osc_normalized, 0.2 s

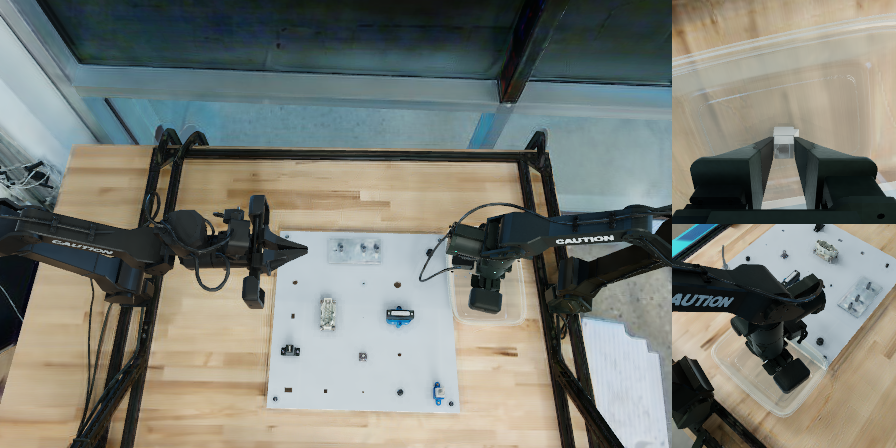R 168 -44 31, -1 0 -100, 21 98 0, 18. Camera 481 294 1052, 1 -41 -91, -100 -2 0

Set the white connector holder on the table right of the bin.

[0.001, -0.003, 0.149, -0.001, 0.002, 0.004, 1.00]
